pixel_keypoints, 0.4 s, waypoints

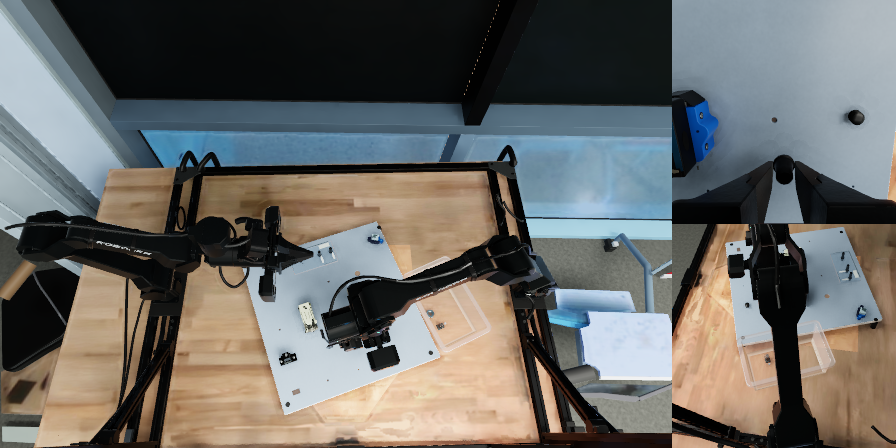R 80 243 958, 1 43 90, 27 87 -41, 15. Camera 1047, 0 -44 -90

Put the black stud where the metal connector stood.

R521650506517659502520673508
